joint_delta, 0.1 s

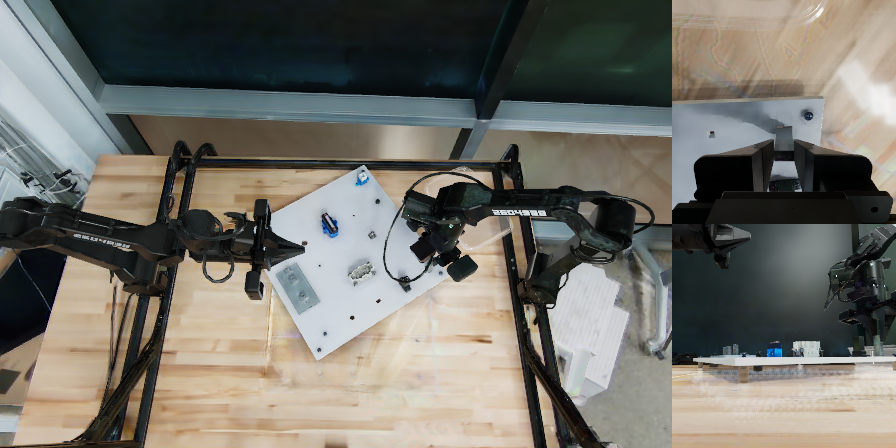R joints -21 89 54 -56 -10 -54, 239 -62 74, 4 16 -99, -55 83 11, 16. Camera 470 308 1050, 1 -43 -90, -100 -2 1

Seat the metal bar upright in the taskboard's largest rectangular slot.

R487506505498499485484
